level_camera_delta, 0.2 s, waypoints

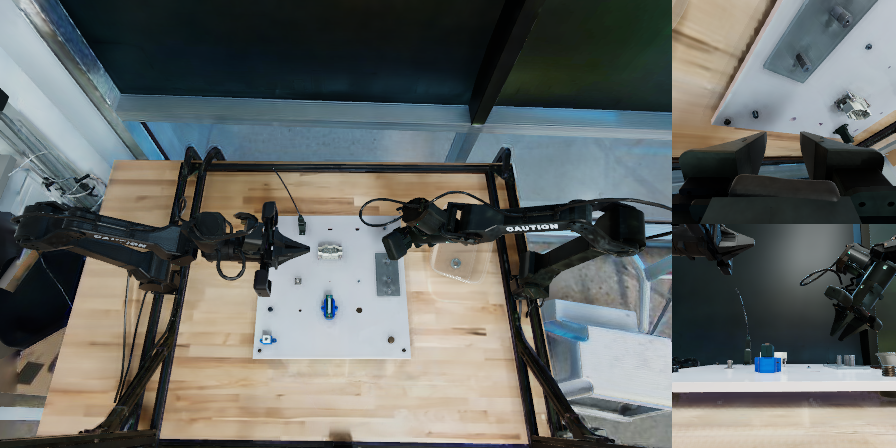R 147 942 410, -53 79 29, -76 -30 -58, 32. Camera 1050, 0 91 42, 100 0 0

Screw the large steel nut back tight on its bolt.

R532497493490516494501
